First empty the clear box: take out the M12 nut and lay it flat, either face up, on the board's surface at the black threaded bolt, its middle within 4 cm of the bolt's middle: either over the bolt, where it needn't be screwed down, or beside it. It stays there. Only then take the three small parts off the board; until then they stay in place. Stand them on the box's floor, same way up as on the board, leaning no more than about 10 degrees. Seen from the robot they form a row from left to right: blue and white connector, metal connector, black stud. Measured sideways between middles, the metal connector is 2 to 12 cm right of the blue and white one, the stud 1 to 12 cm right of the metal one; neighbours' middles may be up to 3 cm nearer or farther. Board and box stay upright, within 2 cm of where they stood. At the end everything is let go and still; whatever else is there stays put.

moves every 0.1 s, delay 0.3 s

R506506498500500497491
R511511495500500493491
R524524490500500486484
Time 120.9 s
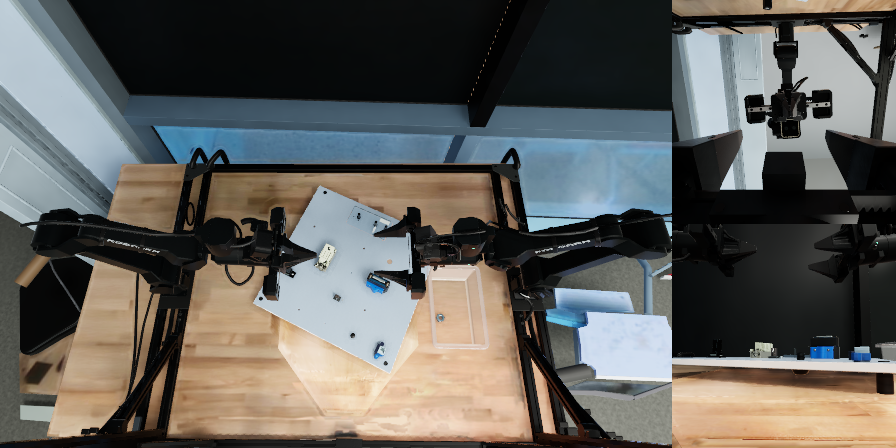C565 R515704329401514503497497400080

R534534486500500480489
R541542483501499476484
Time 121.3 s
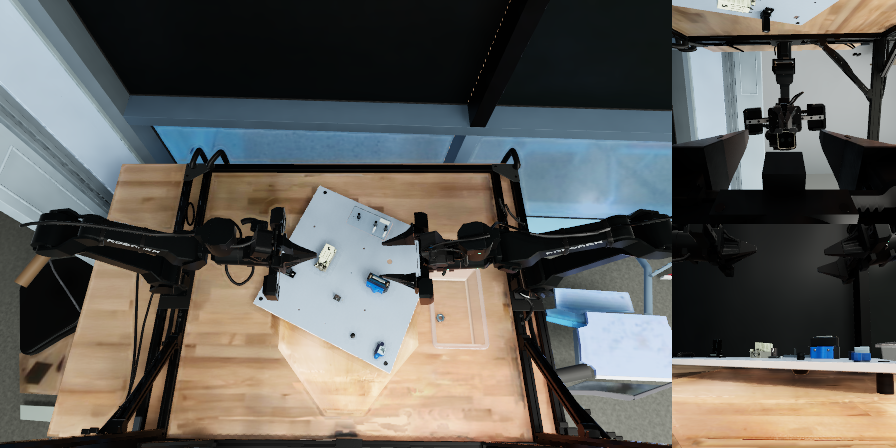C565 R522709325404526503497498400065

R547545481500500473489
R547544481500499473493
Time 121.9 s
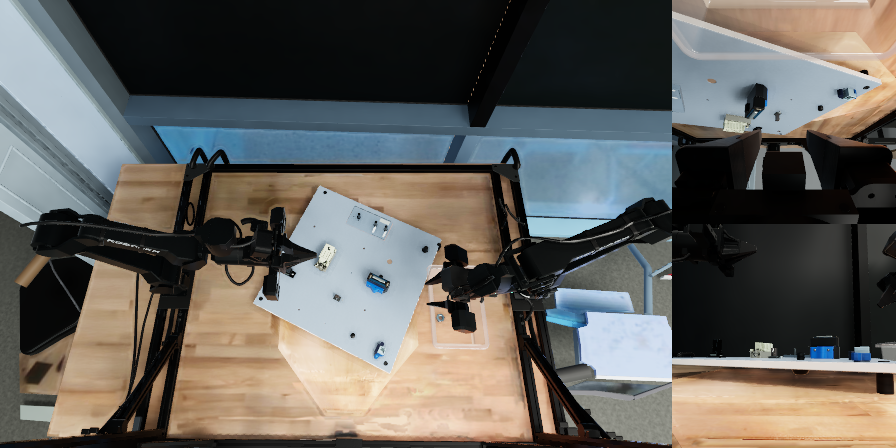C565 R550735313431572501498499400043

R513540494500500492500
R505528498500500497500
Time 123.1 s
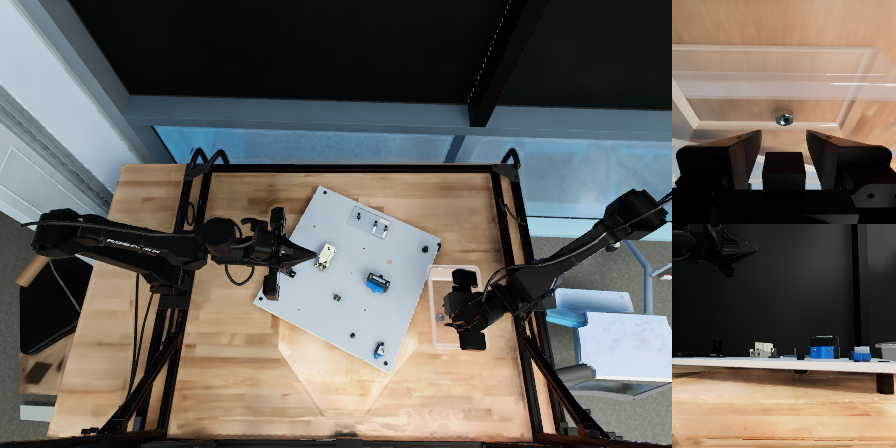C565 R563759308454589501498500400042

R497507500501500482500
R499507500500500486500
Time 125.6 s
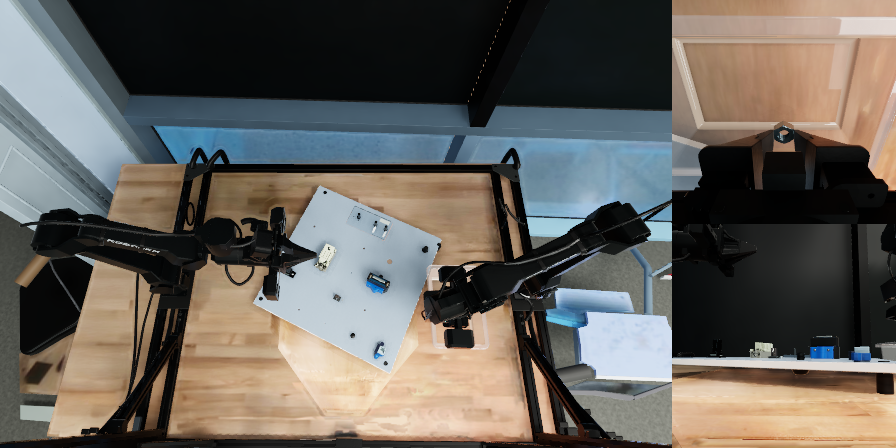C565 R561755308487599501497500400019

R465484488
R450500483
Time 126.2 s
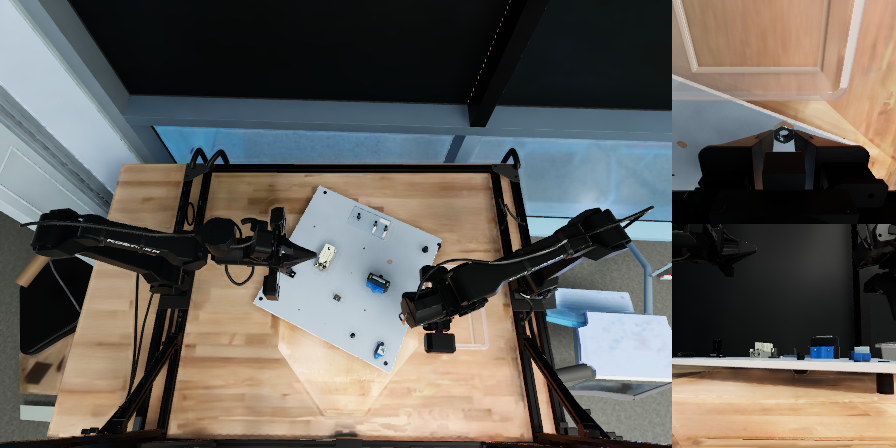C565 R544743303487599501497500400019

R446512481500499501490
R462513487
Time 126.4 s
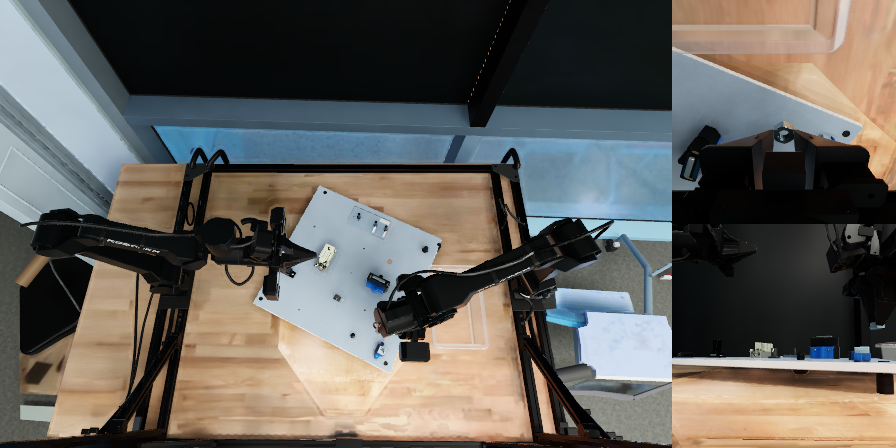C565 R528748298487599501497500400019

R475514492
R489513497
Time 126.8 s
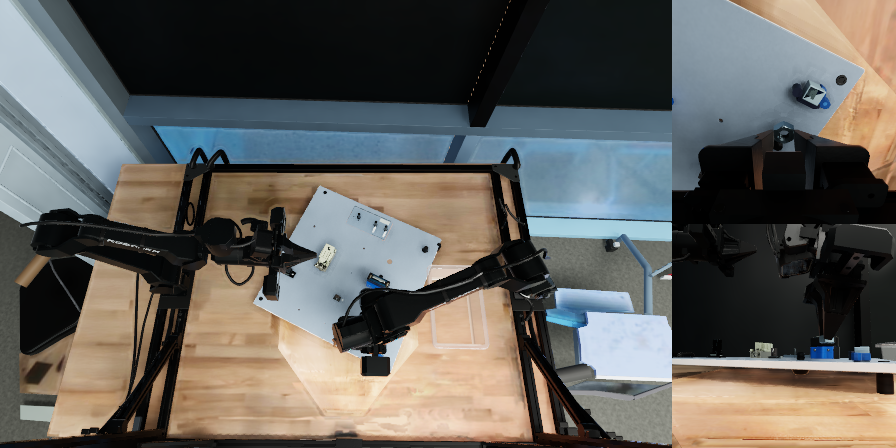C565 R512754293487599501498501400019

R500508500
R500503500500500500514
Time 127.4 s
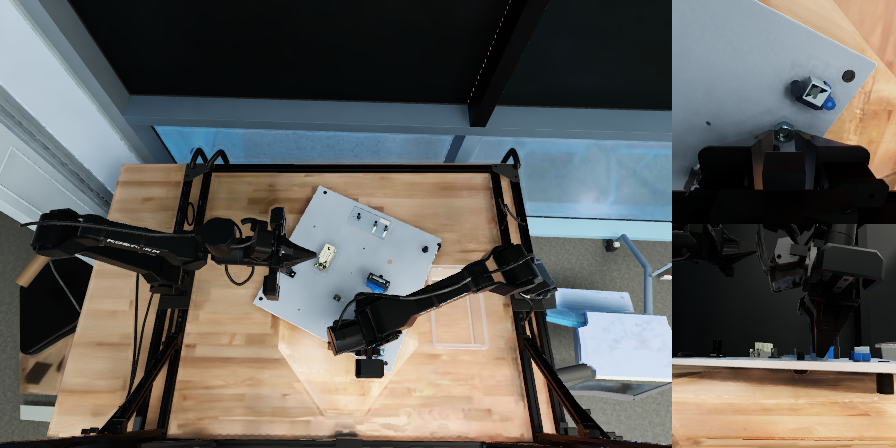C565 R511758293487599501498500400029

hold
hold
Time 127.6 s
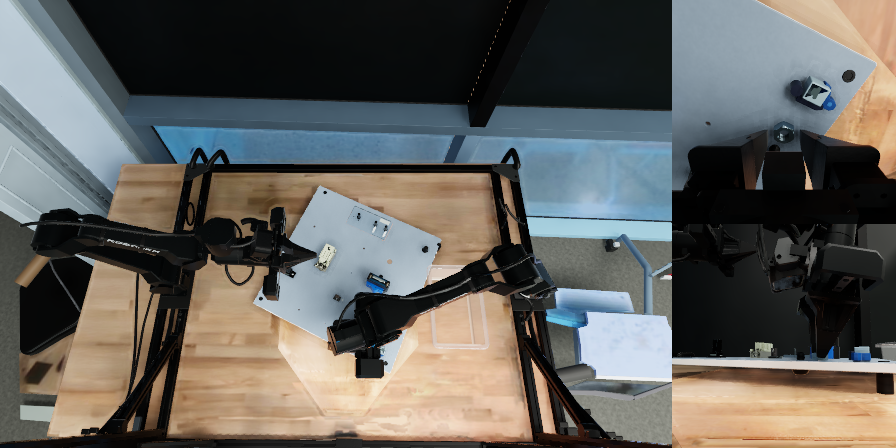C565 R511758293486599501498500400030

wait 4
R504498498500505499500
R508496496499509498500
R516492491498519497517
R521489488498526496517
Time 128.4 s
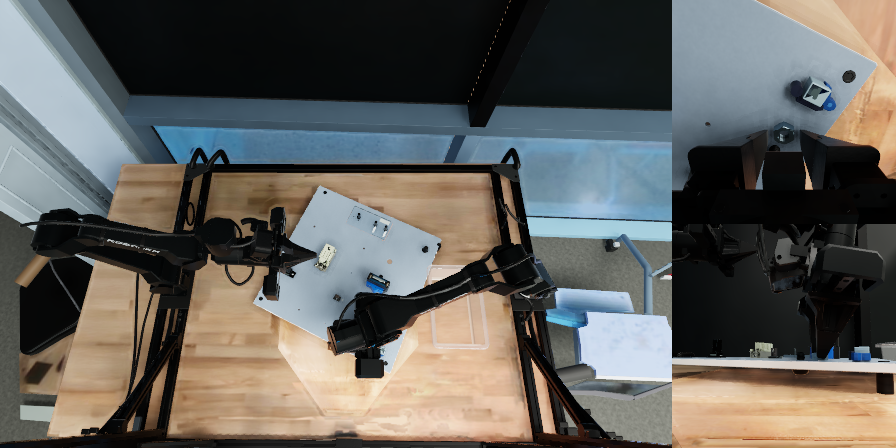C565 R511758293487599501497500400030

R522488488498526496526
R519489490498523496517
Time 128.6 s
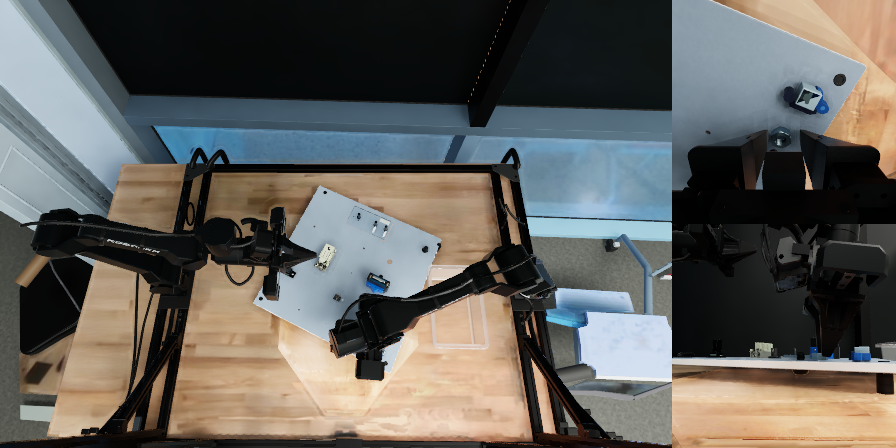C565 R514756291489599501486500401036

R513492494499515497510
R508495495499509498500
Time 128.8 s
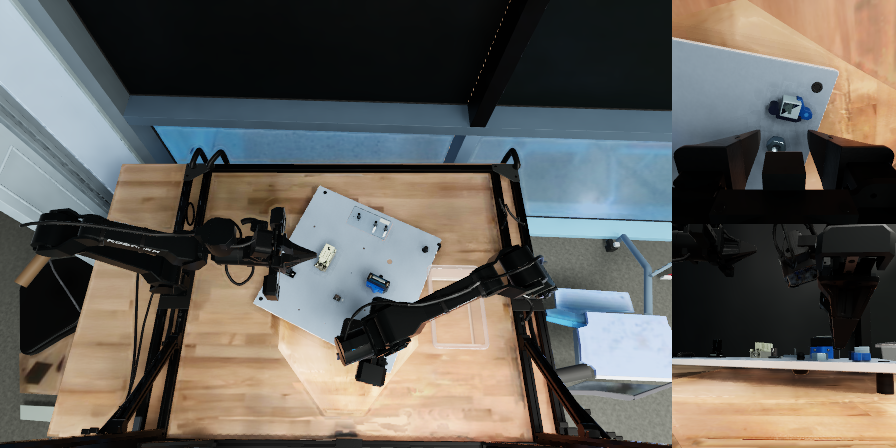C565 R519754288492600502466500406052

R503498498500504500500
hold
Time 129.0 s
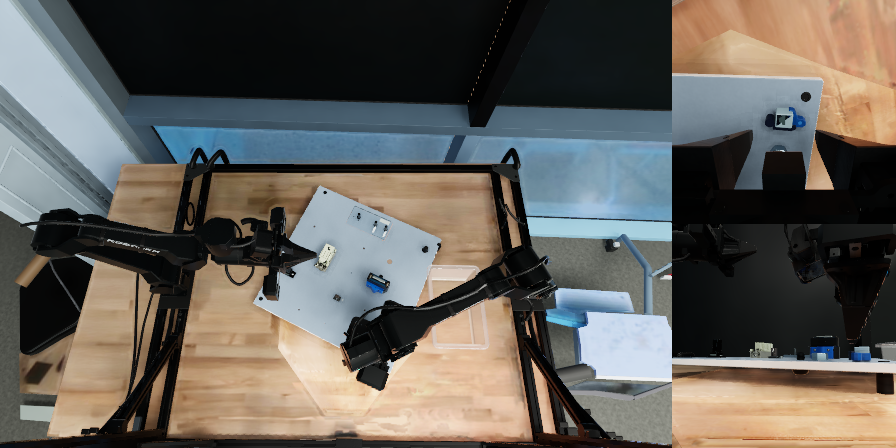C565 R521753287494600503457500410060

hold
hold
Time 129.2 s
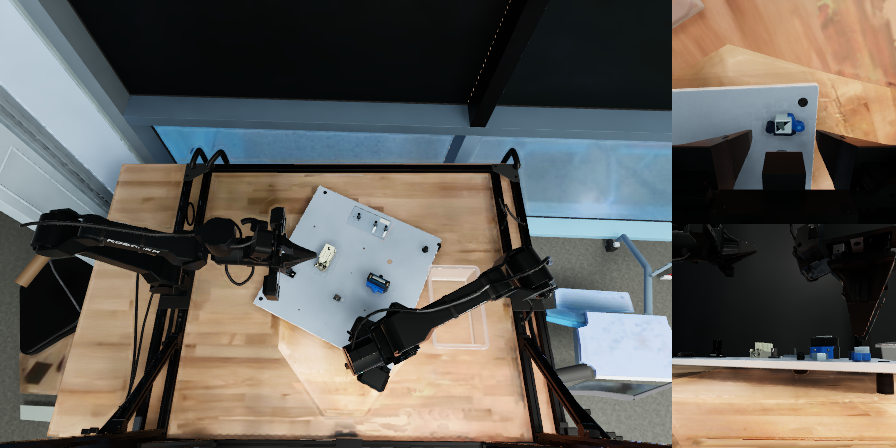C565 R522752286495600503452500412061

hold
R499506500
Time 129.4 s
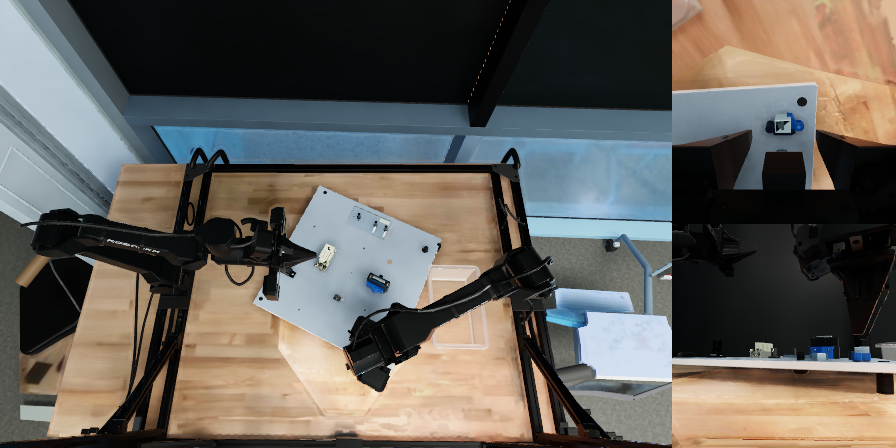C565 R522752286495600503452500412061

R497512500
R498514500
R499513500
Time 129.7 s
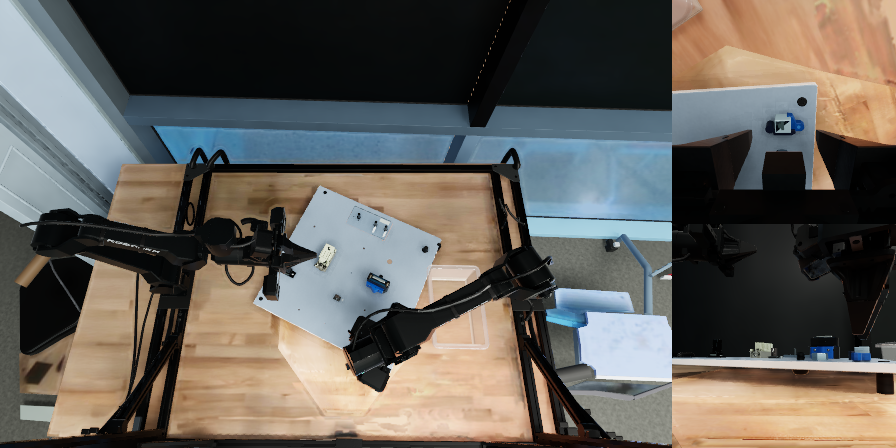C565 R522752286494600503452500412061

R499510500
R499507501
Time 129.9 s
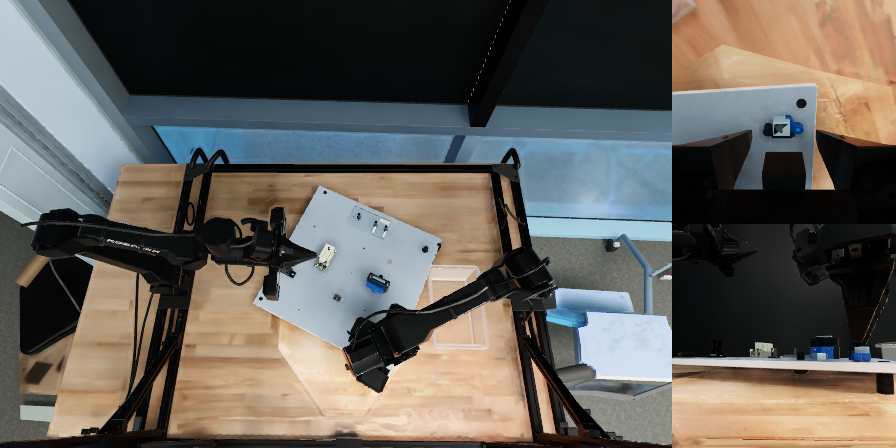C565 R522754286494600503452500412061

R500503500500500499460
R500502500500500499460
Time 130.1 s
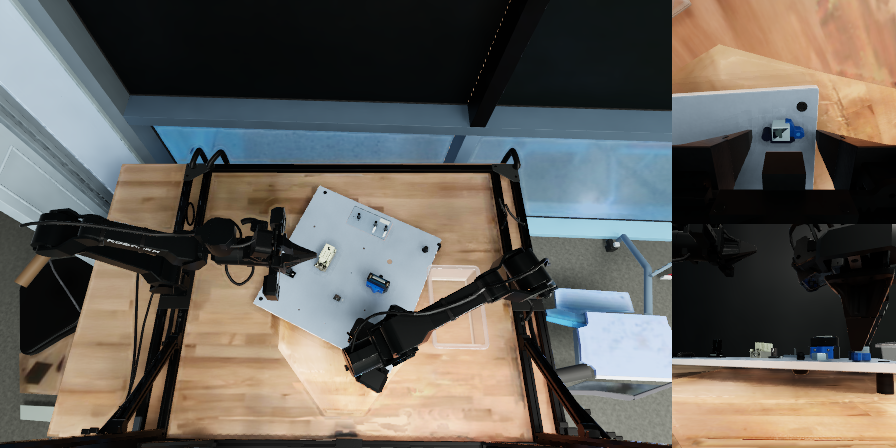C565 R522756286494600503452500412061

R500501500500500500460
R500500500500500500460
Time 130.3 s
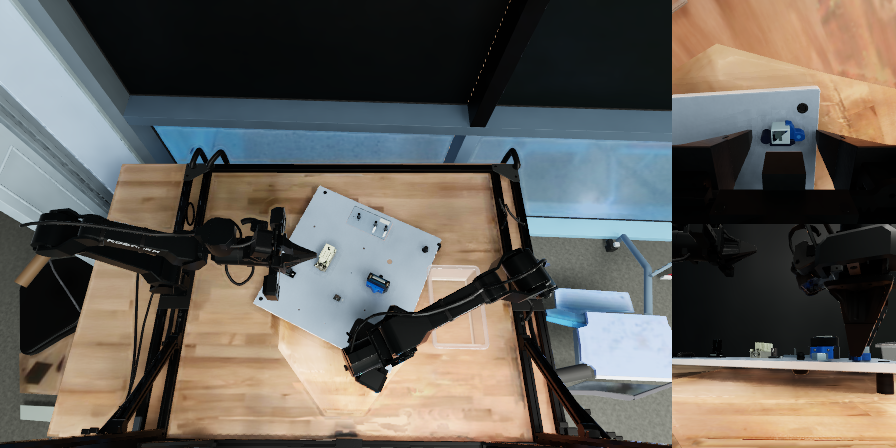C565 R521758286494600503452500412055

R500501500500500500460
R500500500500500500460
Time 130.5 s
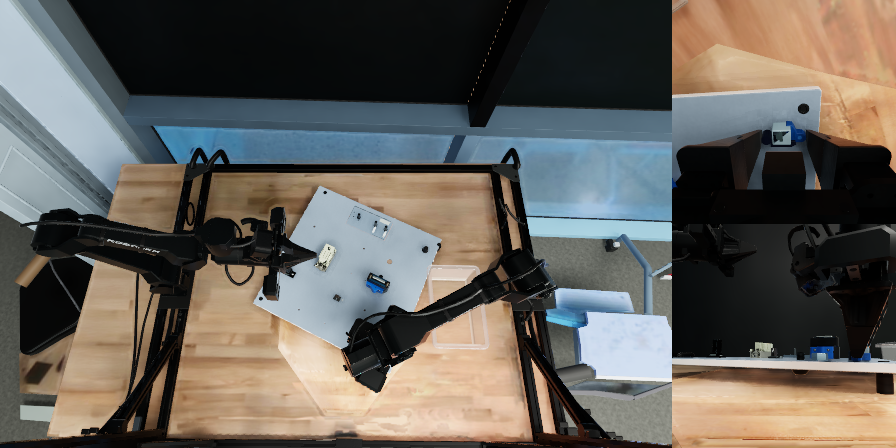C565 R521758286495600503452500412042

R500494500
R500489500
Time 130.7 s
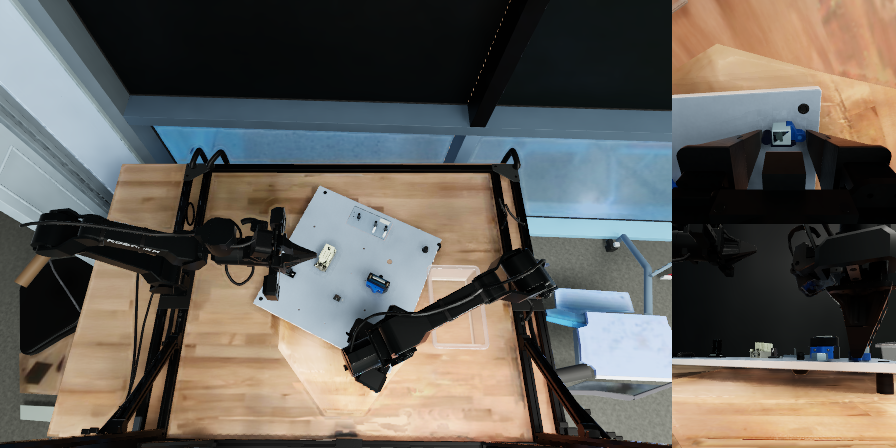C565 R521758286495600503452500412042

R500480500
R501473501
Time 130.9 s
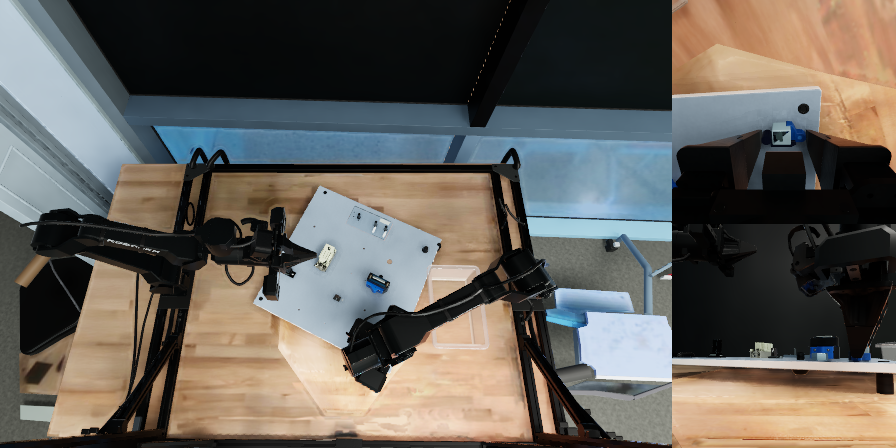C565 R521758286495600503452500412042

R500482500
R500494500
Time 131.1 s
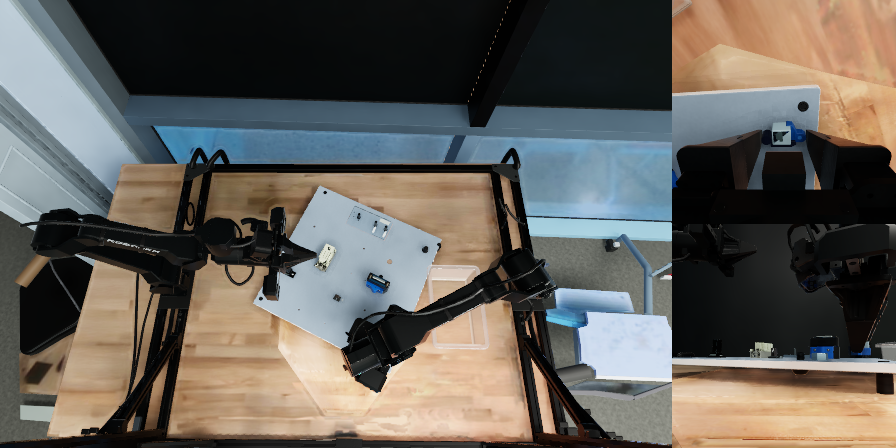C565 R521754286495600503452500412042

hold
hold
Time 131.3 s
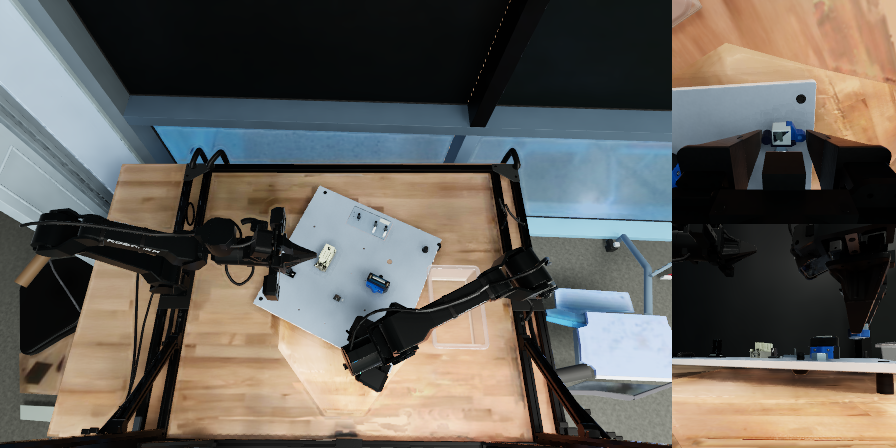C565 R521750286495600503452500412042

hold
hold
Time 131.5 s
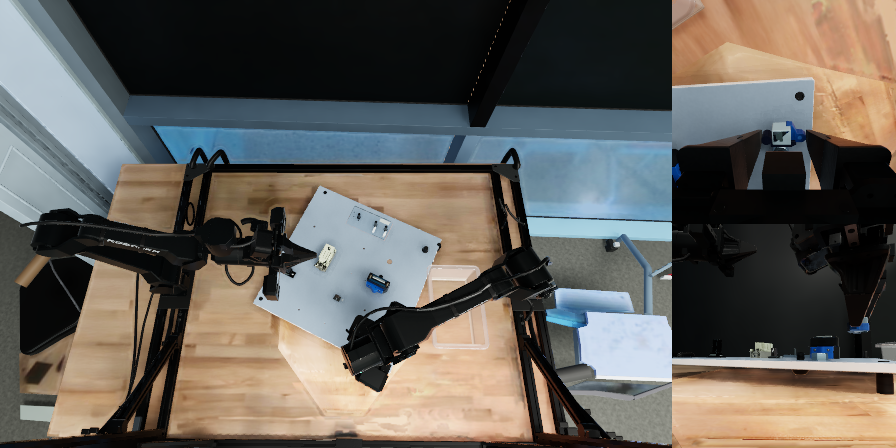C565 R521749286495600503452500412042

R507499503500498500490
R515499507500495500490
R531497514500490500490
R543495519500487500490
R553495523501484500490
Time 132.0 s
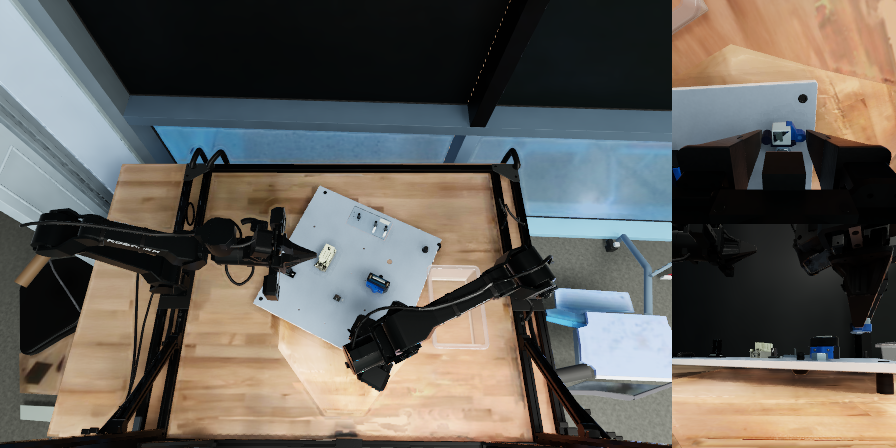C565 R524749287495600503454500411042

R557495525501482500490
R558495526500482501490
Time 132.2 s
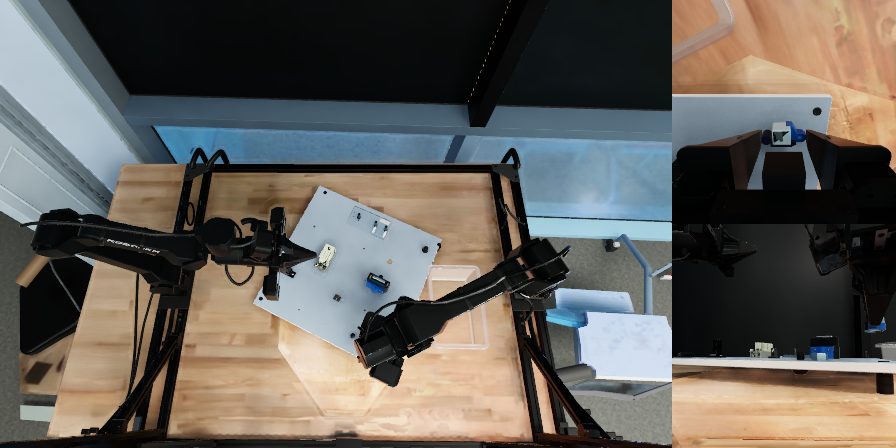C565 R533748291495600502462500407042

R557495526500482501490
R548506522500486500490
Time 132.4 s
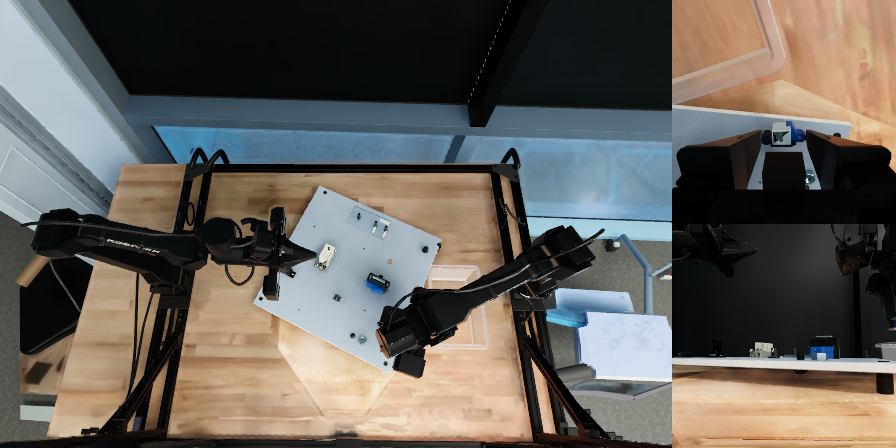C565 R541747294495600502471500404042

R539516517500489500490
R524530510500494500490
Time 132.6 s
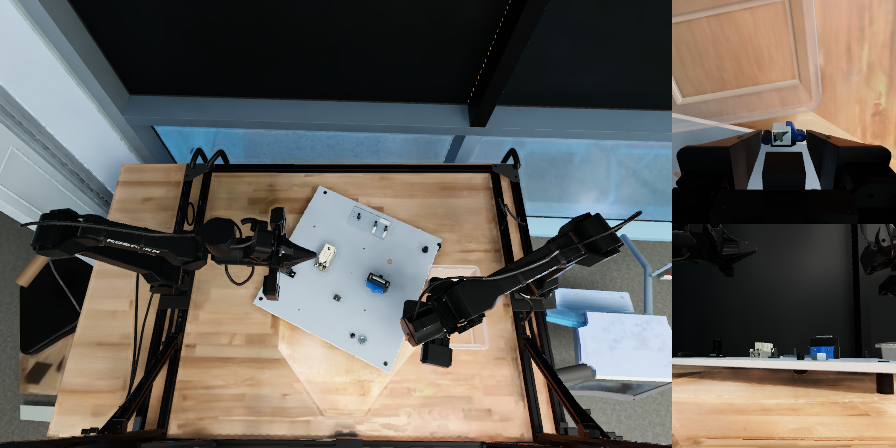C565 R553745299494600501483500401042

R513538505500497500490
R504534502
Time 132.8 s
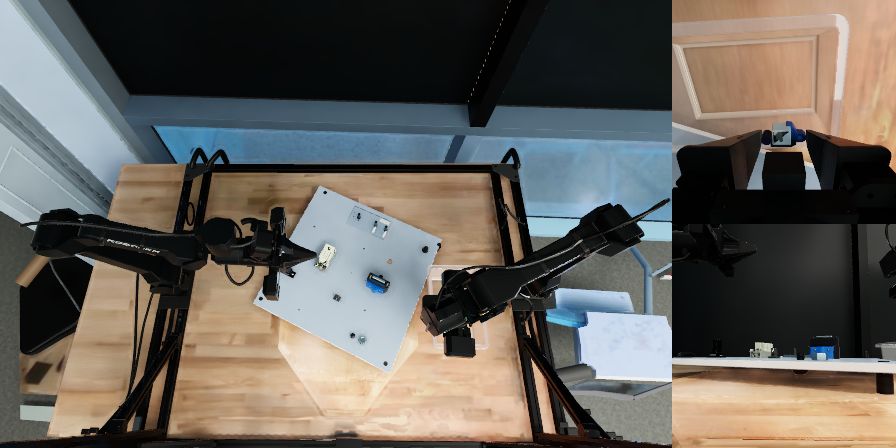C565 R562747303494600500493500400042

R501527501
R500518499500499500490
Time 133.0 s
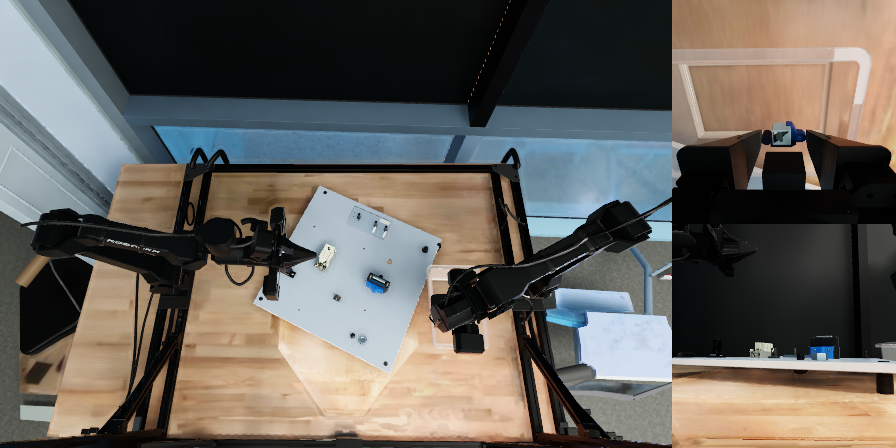C565 R567755305494600500496500400042

R500513500
R500508500
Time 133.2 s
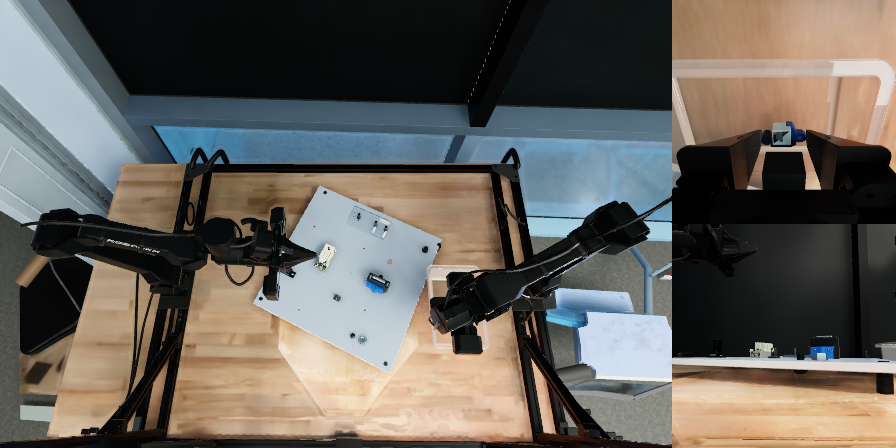C565 R568760305494600500496500400042

R500506500
R500503500500500500514
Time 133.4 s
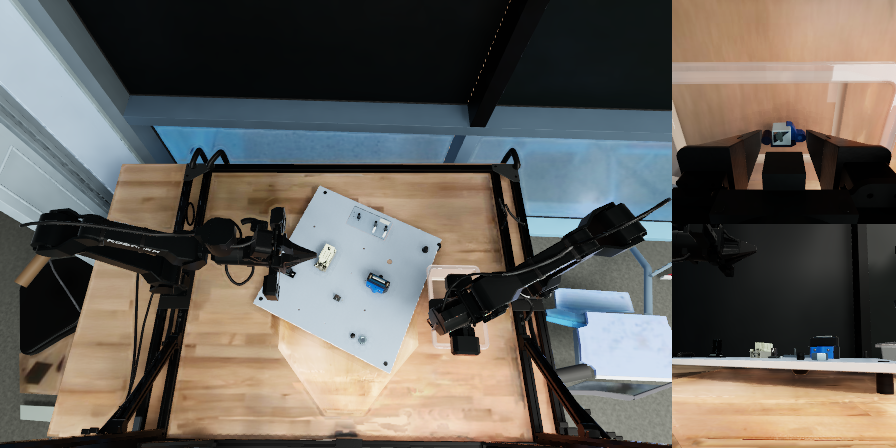C565 R568763305494600500497500400042

R500501500500500500508
R500500500500500500507
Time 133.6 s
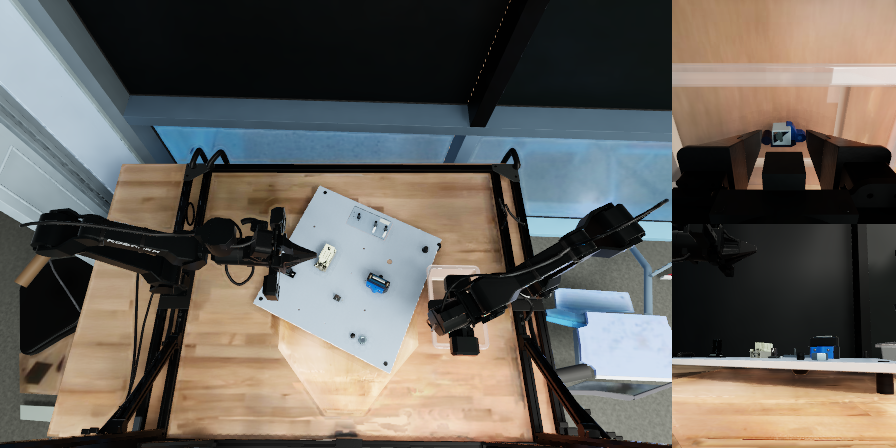C565 R568764305494600500497500400042

hold
hold
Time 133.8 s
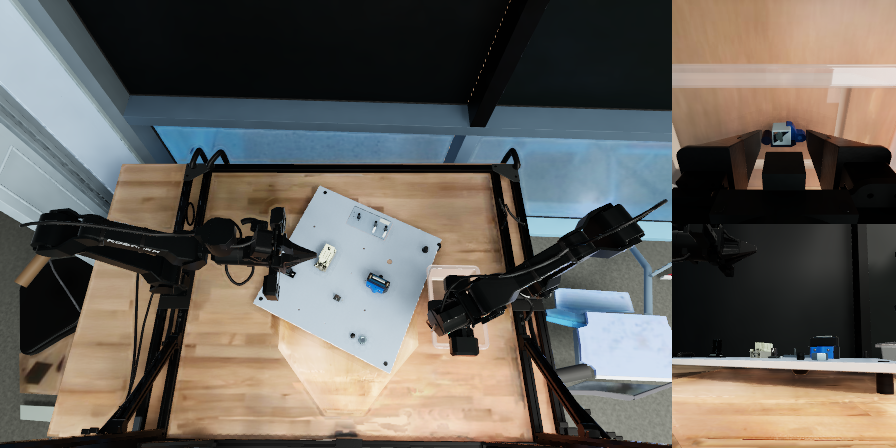C565 R568765305494600500497500400046

hold
hold
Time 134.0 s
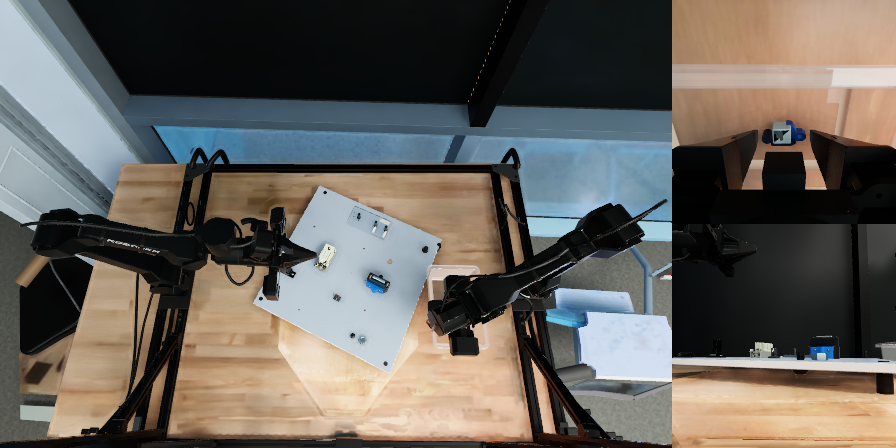C565 R568765305494600500497500400050

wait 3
R500492500
R500483500
R495466501500501501500
R492455503500503501500
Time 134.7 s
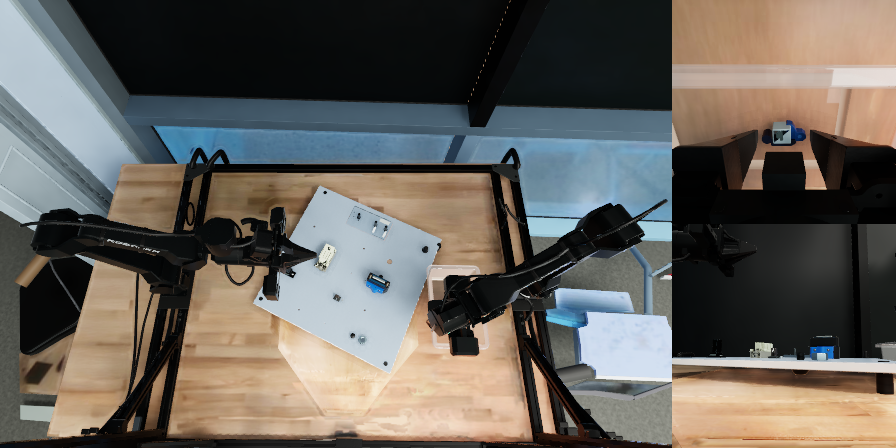C565 R567764305494600500497499400050

R474458505500506503500
R461468507501508504500
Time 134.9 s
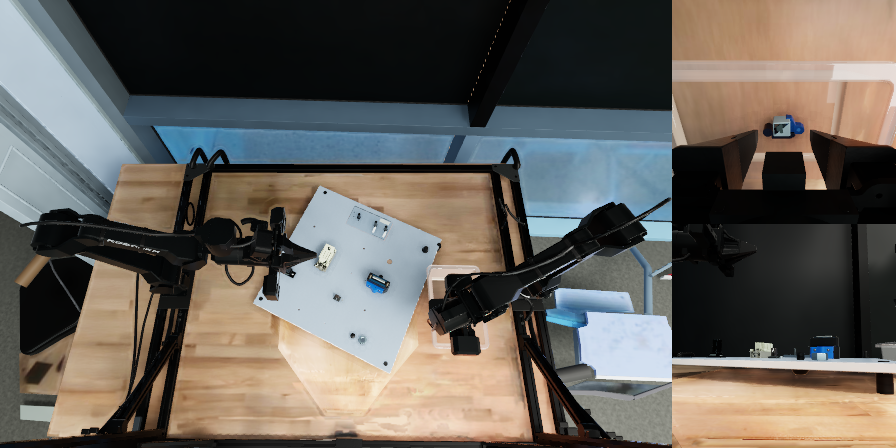C565 R567758305494600500497500400050

R446479510502511506492
R438486512502512506492
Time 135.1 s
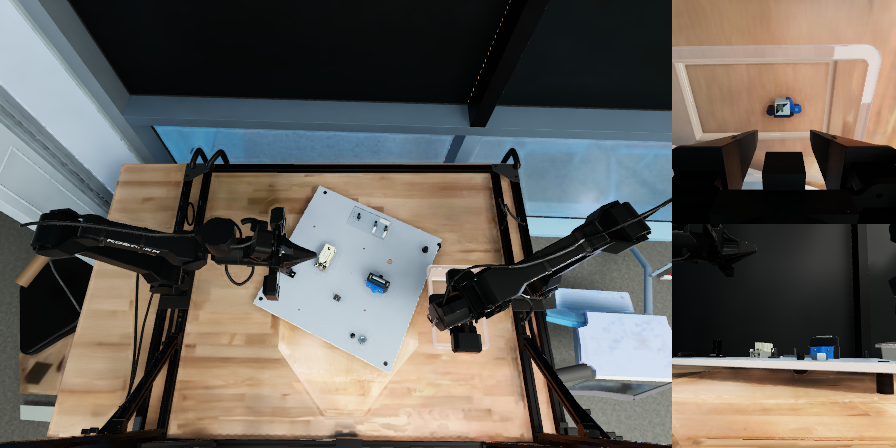C565 R563749306493600500493499400050

R434490513501513506491
R434490513501513507495
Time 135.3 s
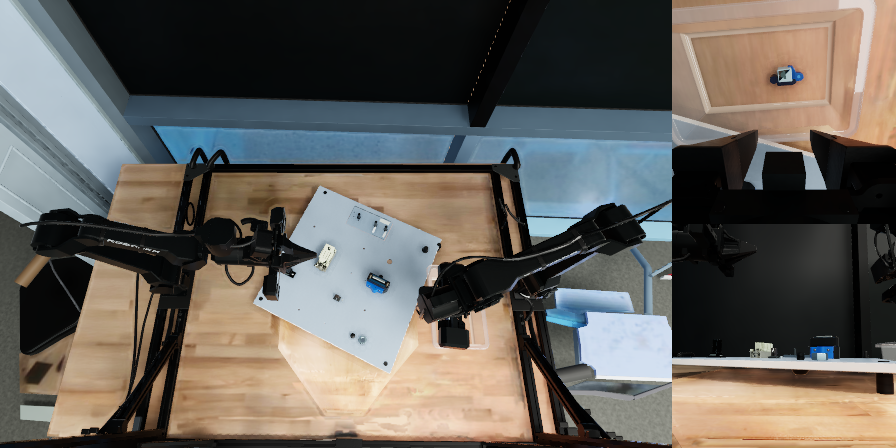C565 R553745308489599502487500401047

R435490512501513507493
R435489512501513507495
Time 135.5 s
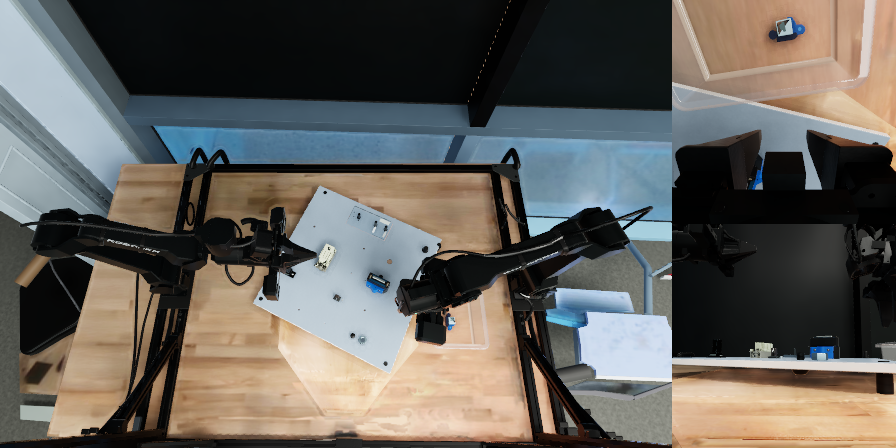C565 R540743311486599504478501403041

R438496511501512506500
R441504510501511505500
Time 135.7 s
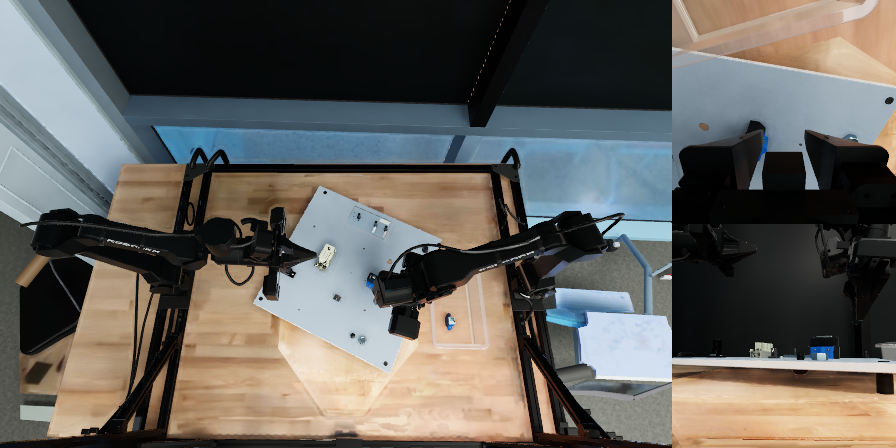C565 R530742313482598506471501404038

R455517506501508503500
R467524504500504502500
